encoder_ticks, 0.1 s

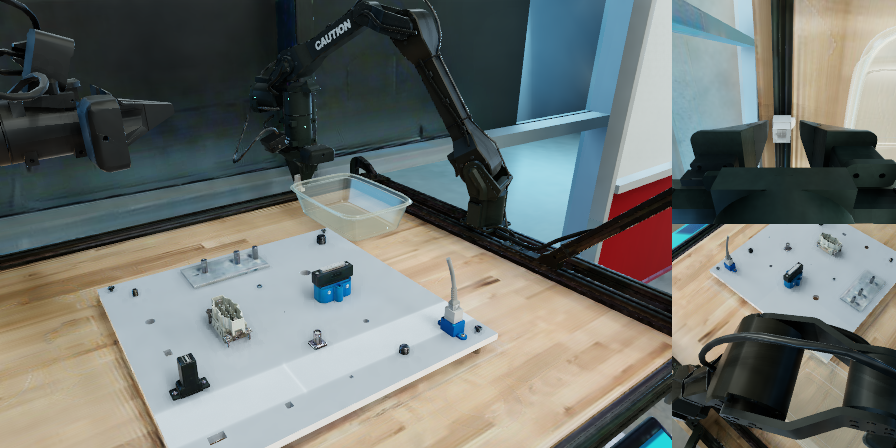R joints -65 123 92 -60 1 -66, 164 -369 43, -1 0 -100, 0 100 0, 32. Camera 696 548 396, -52 -76 -40, -83 56 0
1303,3444,3099,1369,2054,1302,32

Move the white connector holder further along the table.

1303,3445,3109,1361,2054,1302,0
